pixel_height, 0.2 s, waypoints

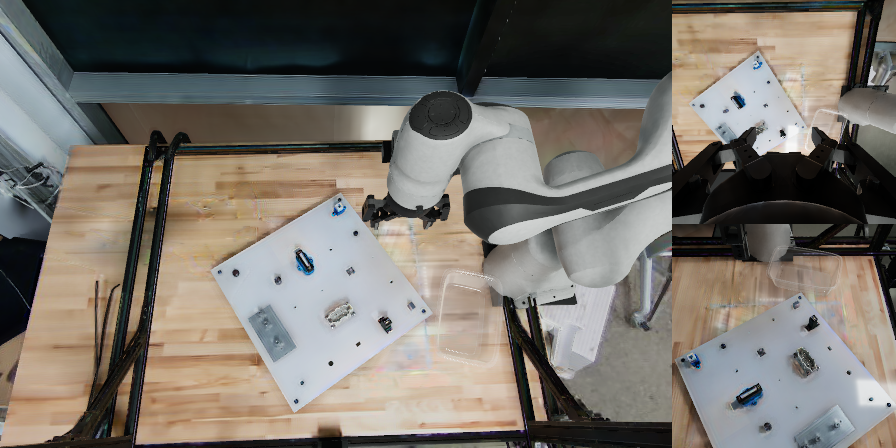R 134 748 326, 1 100 1, 100 -1 2, 85. Camera 1062, 2 92 40, 100 -2 0

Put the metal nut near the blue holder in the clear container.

R391227304500493500499
